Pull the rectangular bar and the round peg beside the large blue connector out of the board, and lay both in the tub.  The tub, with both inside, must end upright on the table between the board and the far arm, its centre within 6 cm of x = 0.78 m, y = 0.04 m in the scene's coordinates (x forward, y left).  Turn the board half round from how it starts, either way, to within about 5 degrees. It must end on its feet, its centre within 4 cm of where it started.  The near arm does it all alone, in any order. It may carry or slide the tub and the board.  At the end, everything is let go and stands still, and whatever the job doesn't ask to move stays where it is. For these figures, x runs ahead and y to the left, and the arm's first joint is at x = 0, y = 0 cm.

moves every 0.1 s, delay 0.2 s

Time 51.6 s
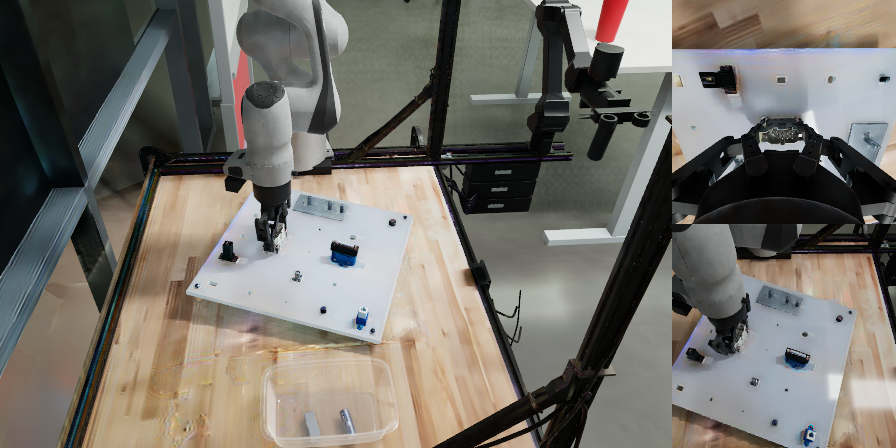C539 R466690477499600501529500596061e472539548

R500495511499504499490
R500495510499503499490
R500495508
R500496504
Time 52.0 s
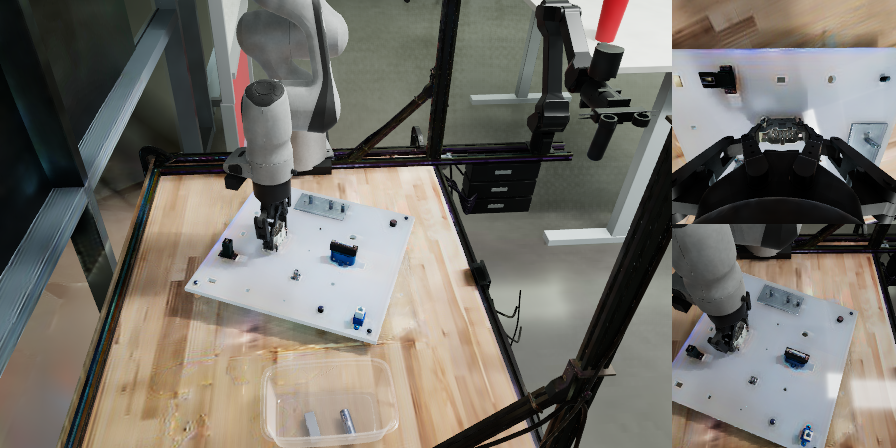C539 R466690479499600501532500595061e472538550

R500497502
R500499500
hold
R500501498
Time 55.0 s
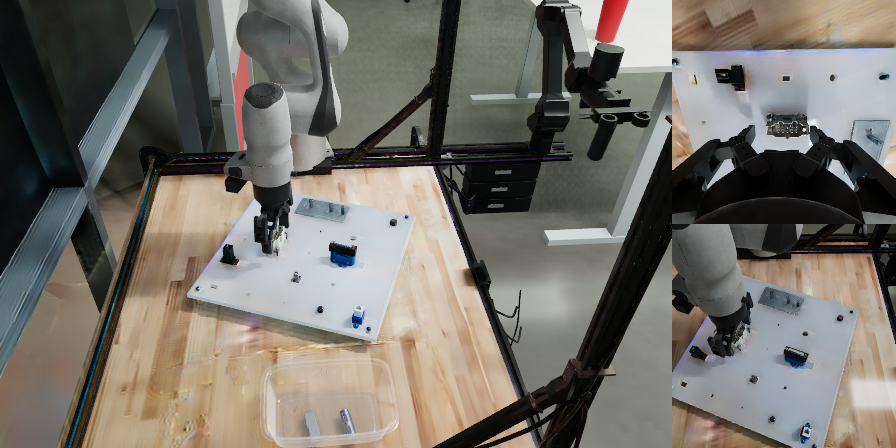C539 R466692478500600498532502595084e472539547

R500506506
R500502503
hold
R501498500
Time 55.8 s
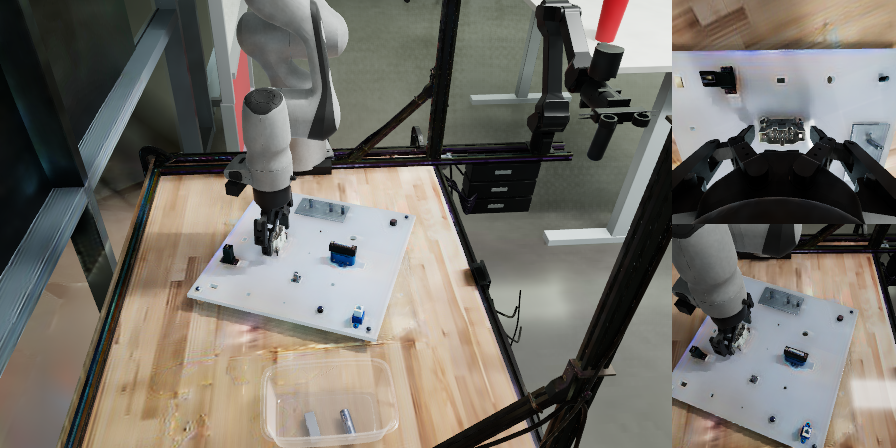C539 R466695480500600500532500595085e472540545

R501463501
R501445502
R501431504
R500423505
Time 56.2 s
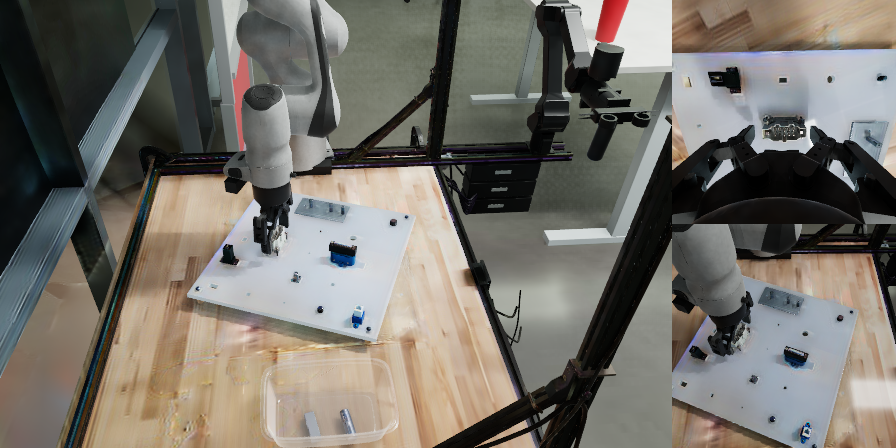C539 R466691479500600499532501595085e472539549

R500432506
R499444506
R499465507
R499481506
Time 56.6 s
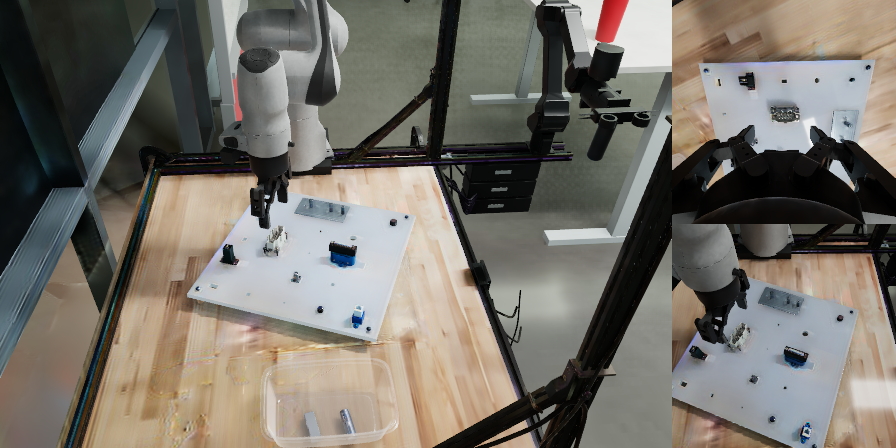C539 R466673478501600498532501595085e473535567

R498492506503500501500
R498497506503500501500
R498498506503500501500
R498498505503500501500
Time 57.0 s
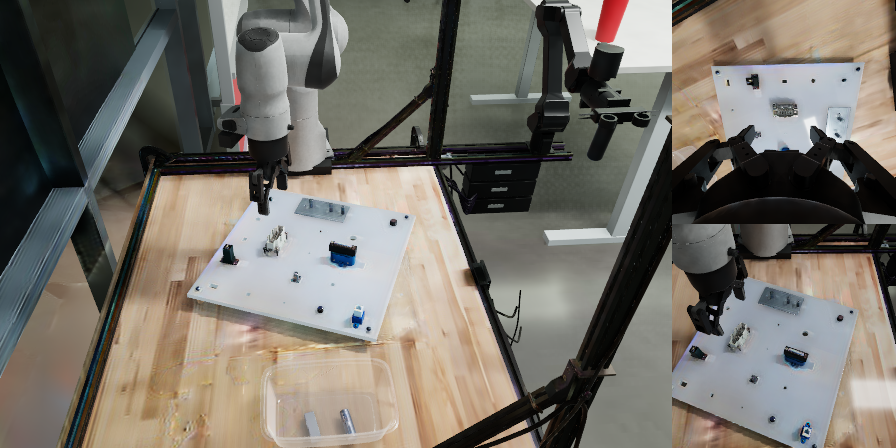C539 R467667479501600497533502595085e474535574

R498497504
R499497502
R499496500
R499496498
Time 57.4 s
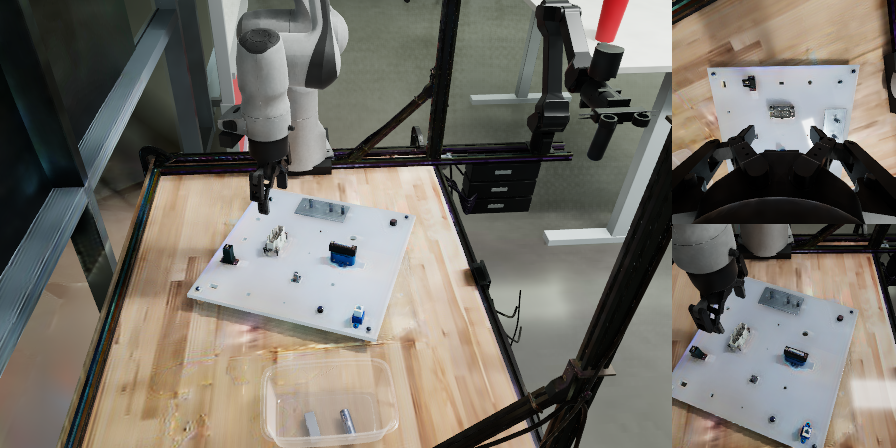C539 R466668480500600500533500595085e474535575

R499497498
R499499498
hold
hold
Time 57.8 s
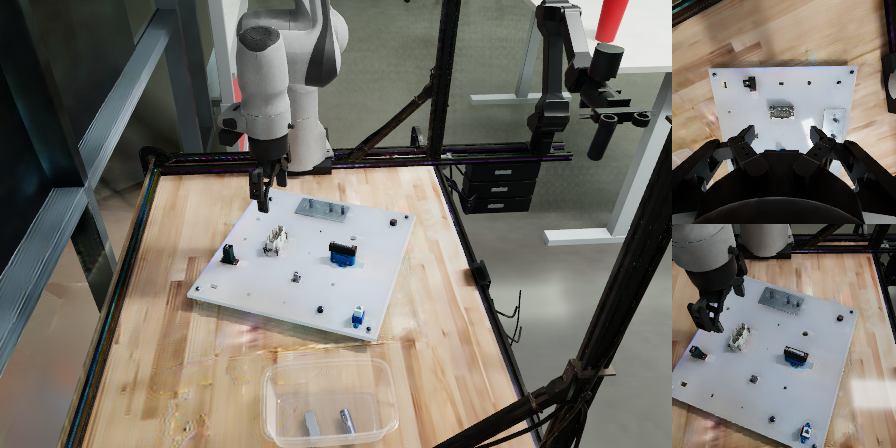C539 R466667480500600500533500595085e474535575

hold
hold
hold
hold
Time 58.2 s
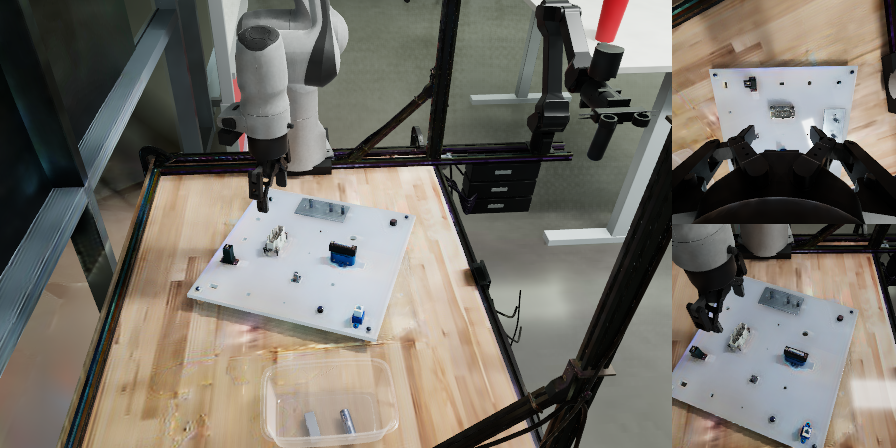C539 R466666480500600500533500594085e474535575

hold
hold
hold
hold
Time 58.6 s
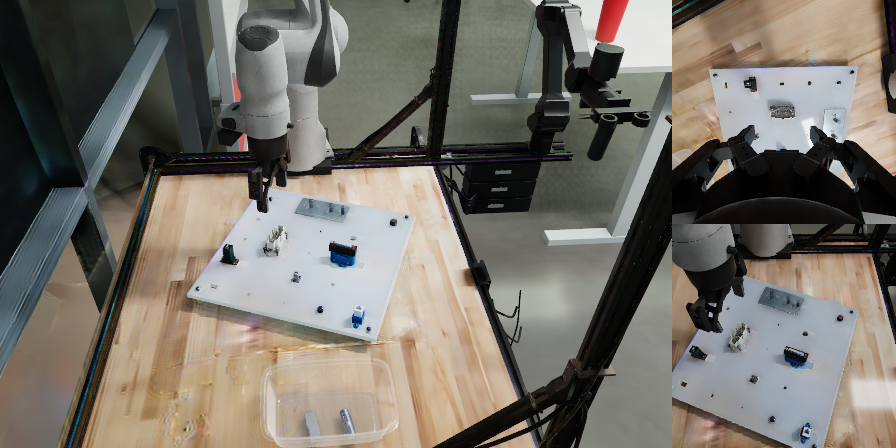C539 R466666480500600500533500594085e474535575

hold
hold
hold
hold
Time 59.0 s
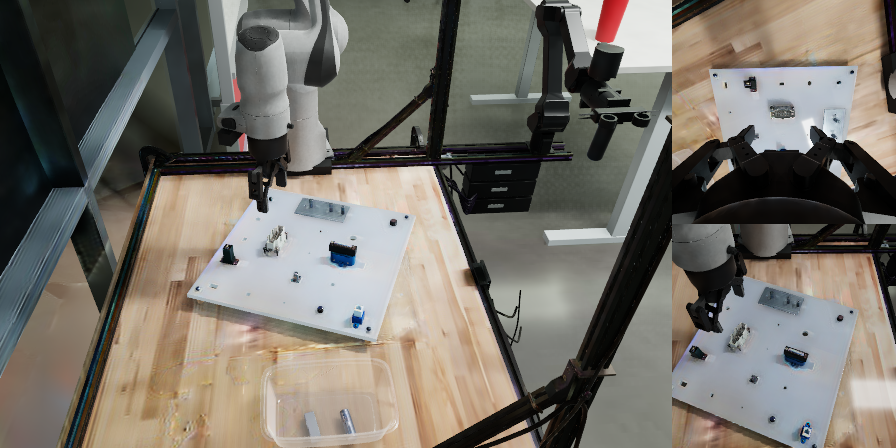C539 R466667480500600500533500594085e474535575

done
